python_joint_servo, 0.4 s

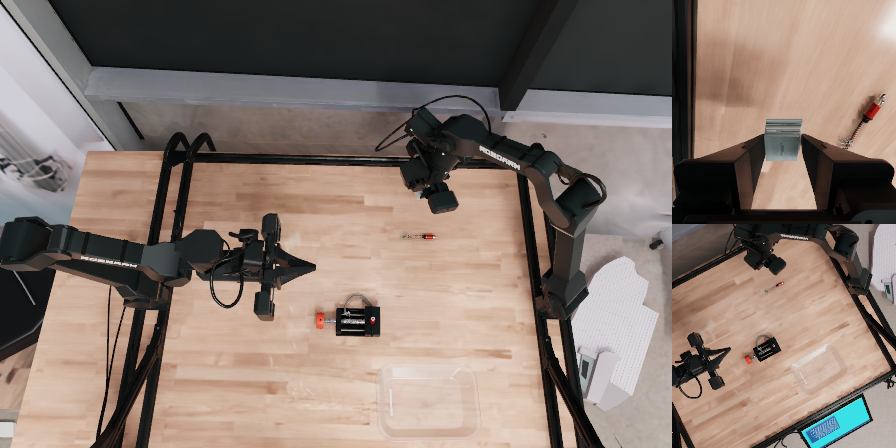R joints -46 115 87 -57 -10 -63, 296 -263 67, 19 5 -98, -31 95 -1, 30. Camera 493 275 1124, 1 -39 -92, -100 -3 1
arm.servo_j([-0.800, 2.003, 1.516, -0.996, -0.178, -1.106])
arm.gripper.move(0.030)

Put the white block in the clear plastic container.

arm.servo_j([-0.722, 1.911, 1.399, -0.958, -0.170, -1.027])
arm.gripper.move(0.000)
